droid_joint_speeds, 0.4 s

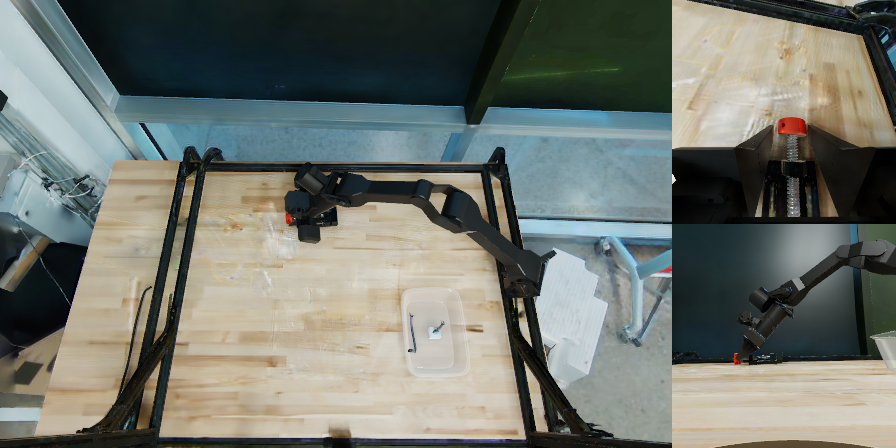R joints -21 145 116 -21 -14 -25, 601 -190 28, 66 0 -75, 11 -99 10, 40. Camera 476 306 1034, 0 -43 -90, -100 -1 0

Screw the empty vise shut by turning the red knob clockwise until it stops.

[-0.11, 0.23, 0.47, -0.43, -0.42, 0.20, 0.67]
